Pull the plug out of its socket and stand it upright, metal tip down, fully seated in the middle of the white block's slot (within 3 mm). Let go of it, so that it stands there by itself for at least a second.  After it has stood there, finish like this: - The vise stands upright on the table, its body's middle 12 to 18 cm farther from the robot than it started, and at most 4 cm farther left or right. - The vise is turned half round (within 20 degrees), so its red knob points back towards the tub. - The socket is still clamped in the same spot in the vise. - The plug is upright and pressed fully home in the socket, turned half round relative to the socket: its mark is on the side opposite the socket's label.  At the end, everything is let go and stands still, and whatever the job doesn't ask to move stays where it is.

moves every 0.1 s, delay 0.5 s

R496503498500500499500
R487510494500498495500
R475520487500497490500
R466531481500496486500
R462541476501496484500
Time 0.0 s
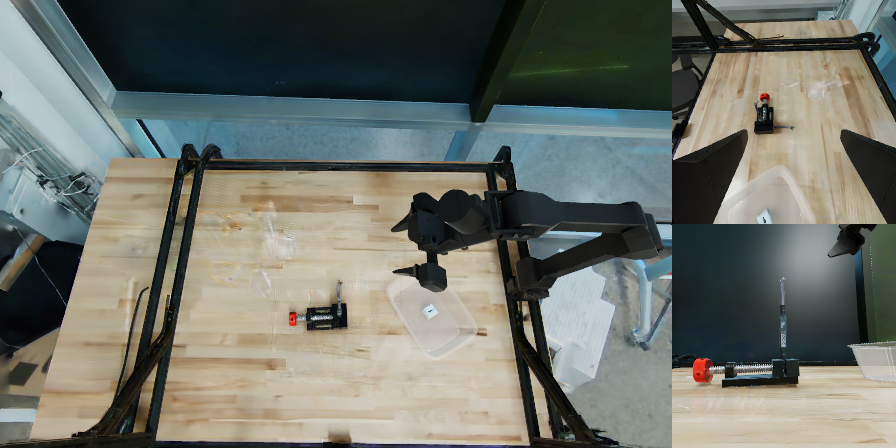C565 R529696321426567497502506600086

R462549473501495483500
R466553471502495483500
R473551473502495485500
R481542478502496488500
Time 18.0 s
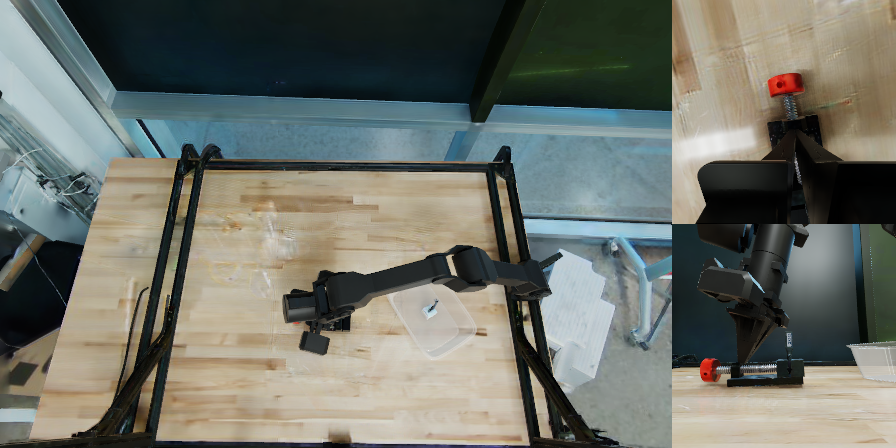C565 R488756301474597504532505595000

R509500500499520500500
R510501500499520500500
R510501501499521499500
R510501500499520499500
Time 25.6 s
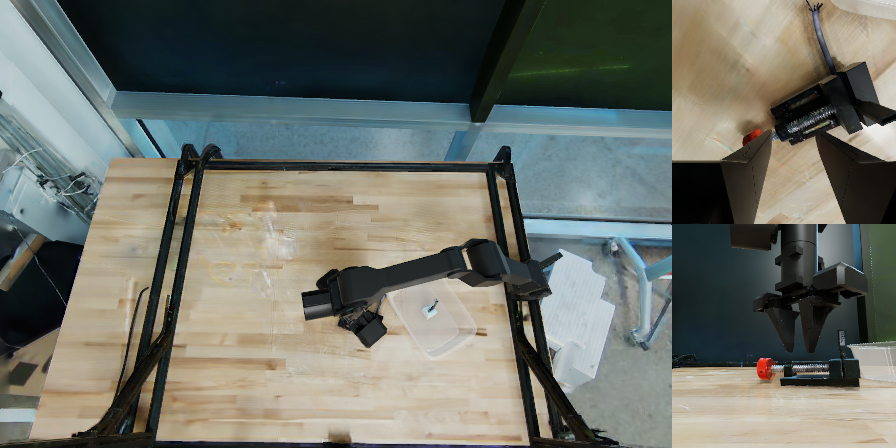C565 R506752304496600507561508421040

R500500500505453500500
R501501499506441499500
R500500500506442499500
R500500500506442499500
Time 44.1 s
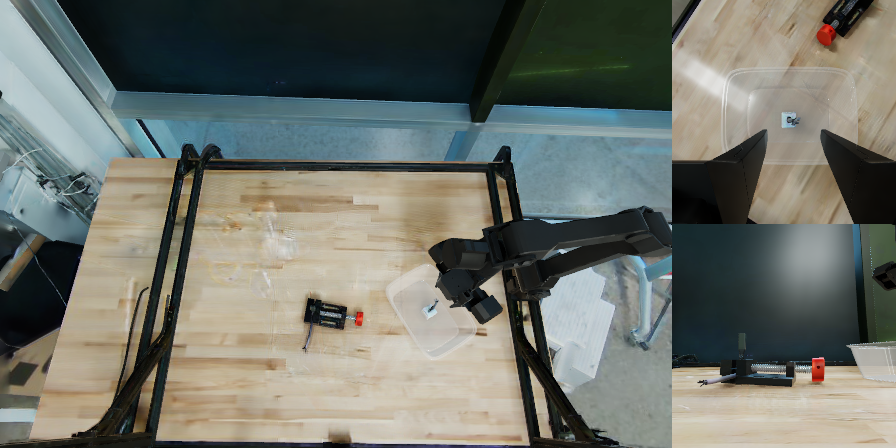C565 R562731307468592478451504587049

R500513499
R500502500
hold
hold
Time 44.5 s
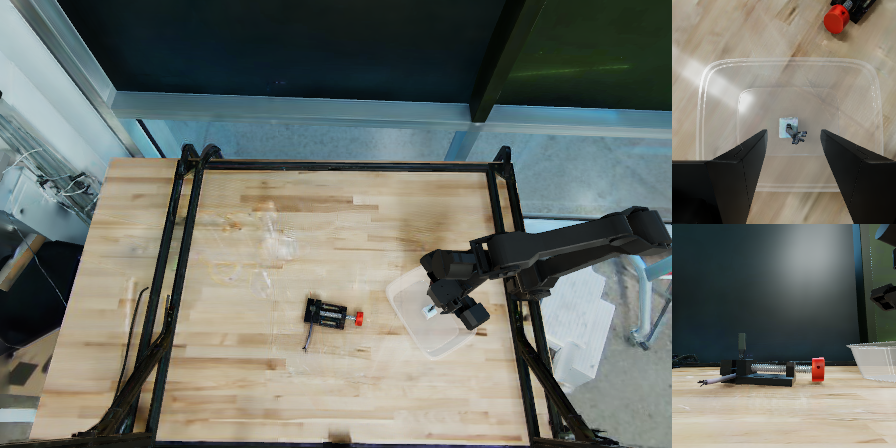C565 R560747306468592478451504587049

hold
hold
R499502499500500500490
R499504499500500500490
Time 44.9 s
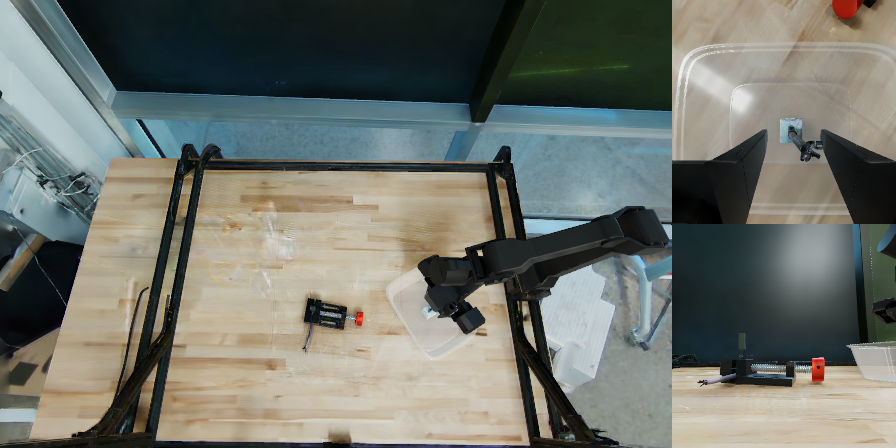C565 R560751306468592478451504587049

R499505499500500500492
R500506499500500500493
R500506499500500500489
R500507500500500499495
R500504500500500500474
R500502500500500500482
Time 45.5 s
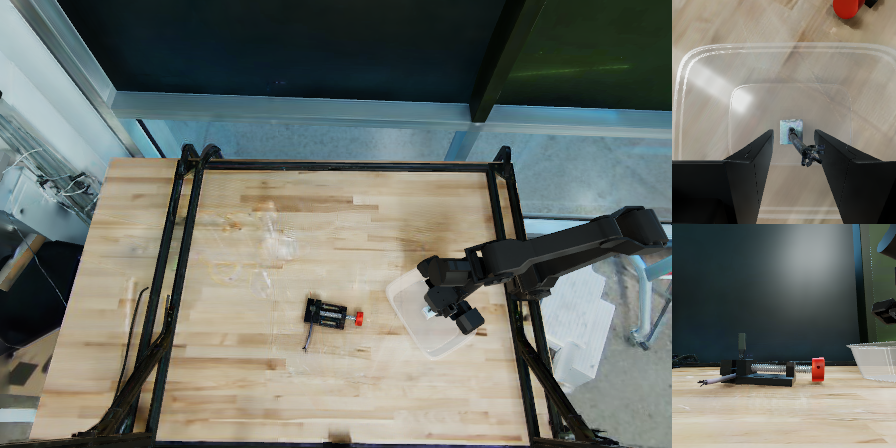C565 R559751305468592478451504587034

R501500500500500500490
hold
hold
hold
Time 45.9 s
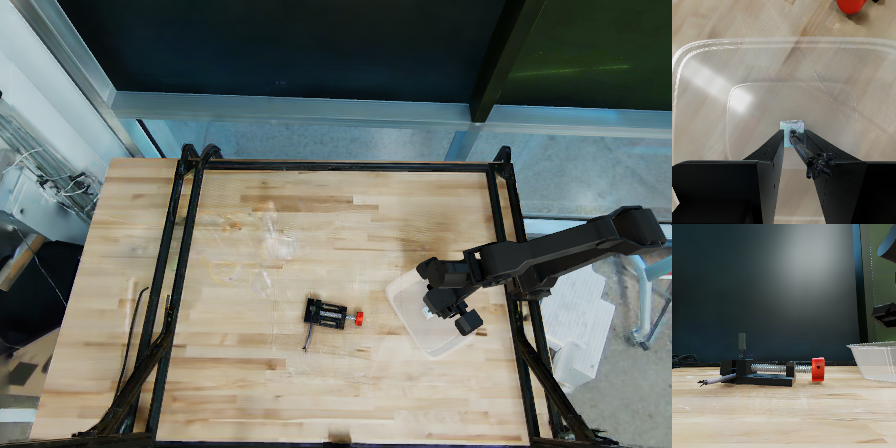C565 R559753305468592478451504587014

R500497500
R500494500
R500489500
R500486500
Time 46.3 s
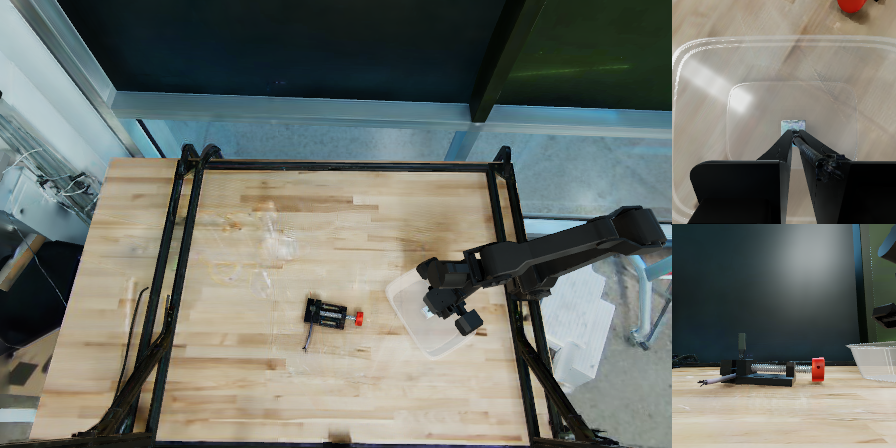C565 R559753305468592478451504587005

R500485501
R500485500
R500491499
R500496500
hold
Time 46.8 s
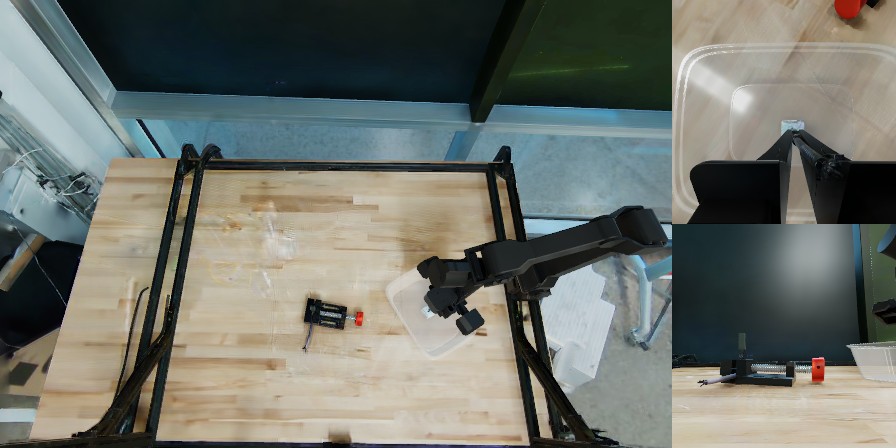C565 R559750305468592478451504587005

hold
hold
R498499500
R493496499500502499496
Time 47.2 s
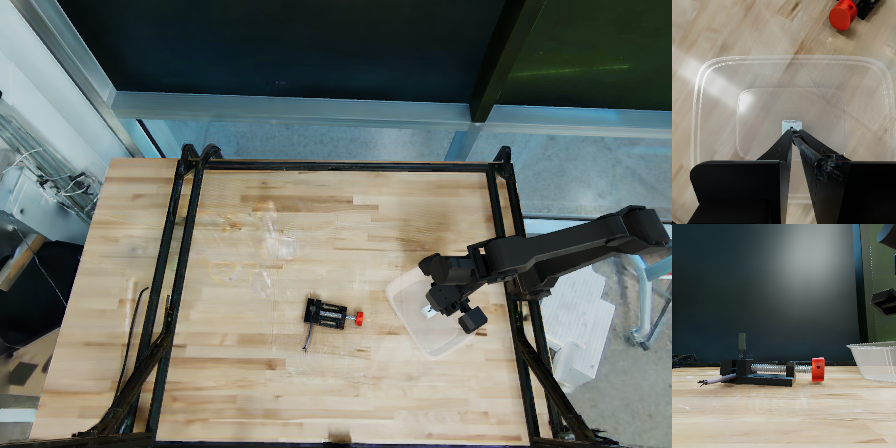C565 R559746305468592478451504587005

R485490500500504499496
R478487501500506499496
R471483500500508500496
R466483500500509499496
R461481500500510499496
R456482500500511499496
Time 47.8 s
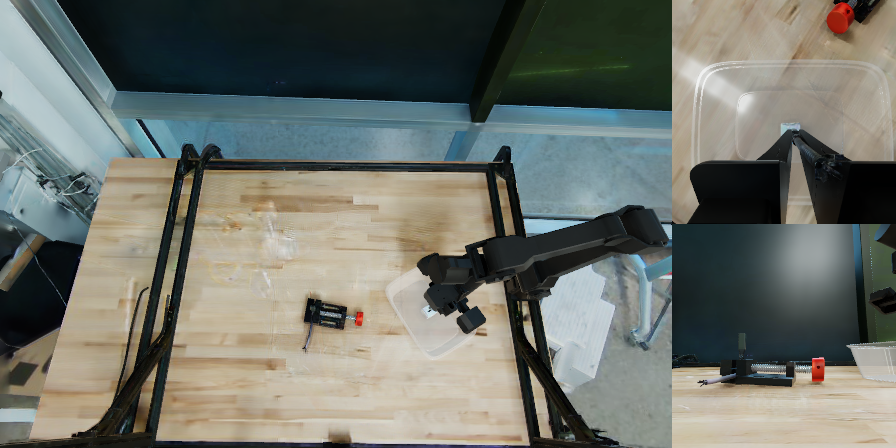C565 R557744305468592478453505588005

R453484499500512500496
R451486500500513500496
R450488499500513500496
R451492499499513499496
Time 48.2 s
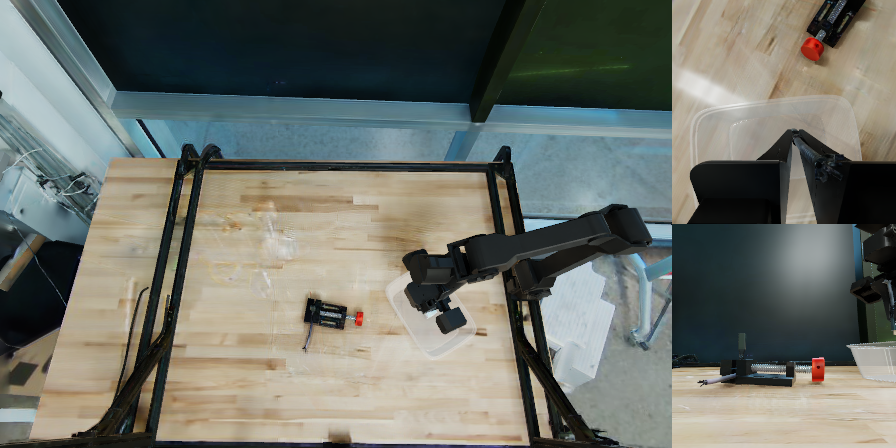C565 R543738305467593482464505593004

R452496500500513500496
R454499500500513500496
R458502499500512501496
R462503500499511501496
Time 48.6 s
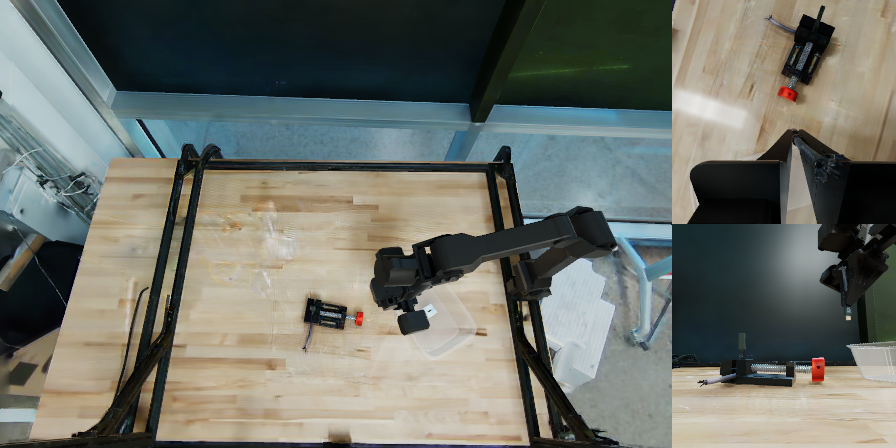C565 R523733305465593489481505598004

R466505500499510501496
R472506500500509500496
R478506499500507500496
R484505500500505500496
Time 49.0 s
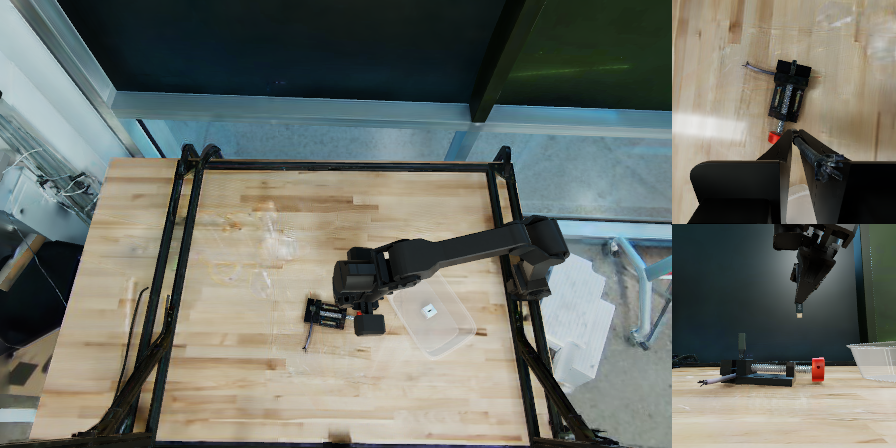C565 R505733305464593495498505600004

R491503501
R497501501
hold
hold
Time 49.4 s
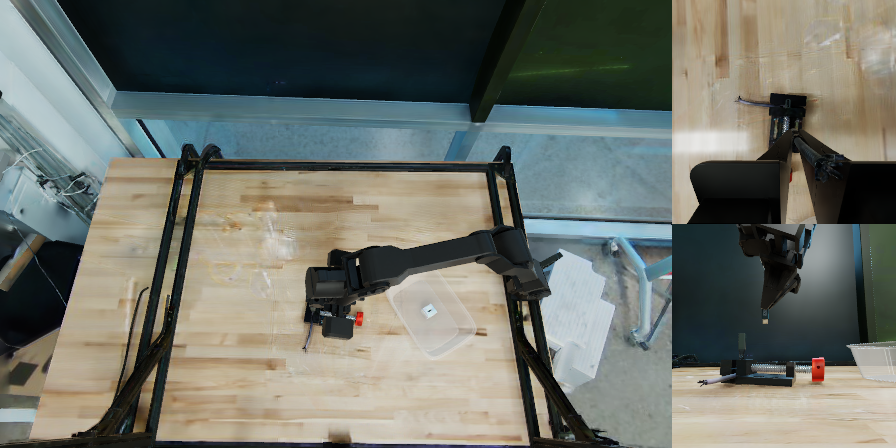C565 R494735305463593499509505599004

hold
hold
hold
hold
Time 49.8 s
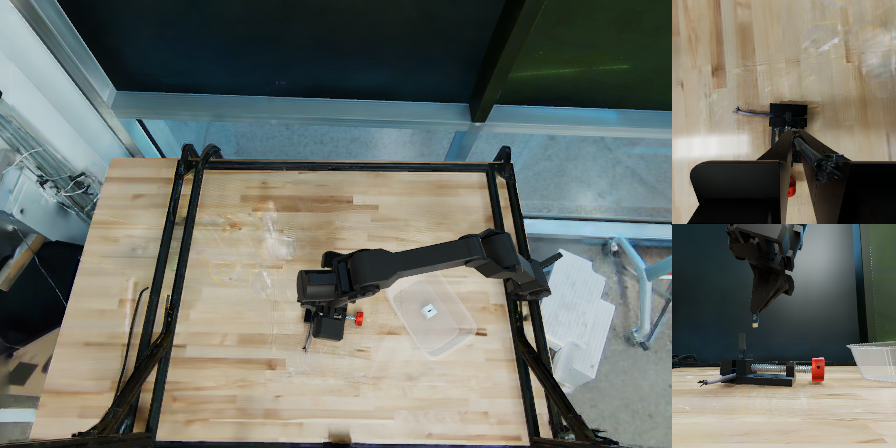C565 R491736305463593500513505599004

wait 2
R498501499
R496501499
R495500499
R495500499
R495500499
R495501499
R496501499
R495501499
R495501500
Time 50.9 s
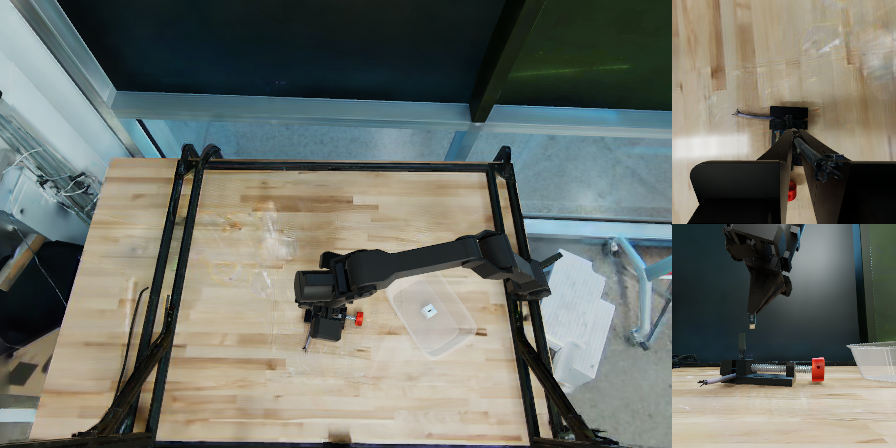C565 R489737305463593500513505599004

R495501499
R496500500
hold
hold
